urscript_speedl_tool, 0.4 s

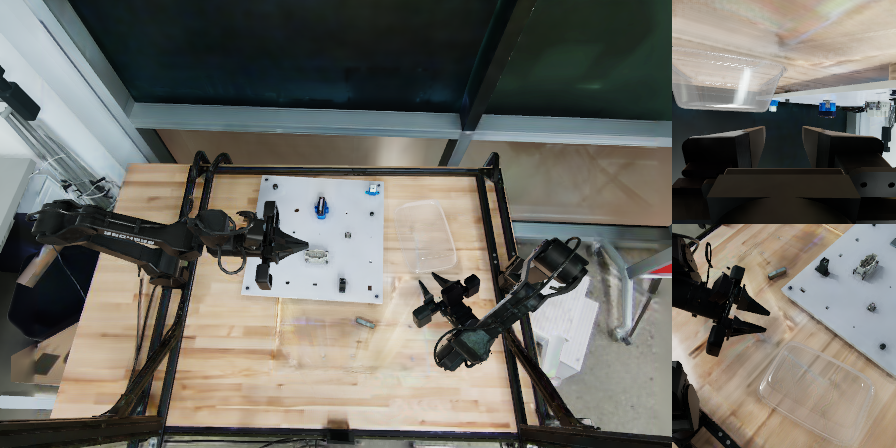R 235 942 294, -46 32 83, -87 4 -49, 36. Camera 1025, 0 90 44, 100 0 0

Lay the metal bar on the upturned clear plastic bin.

speedl(in_tool([0.048, 0.038, 0.004, 0.09, 0.46, -0.22]), a=5)
rq_move(139)
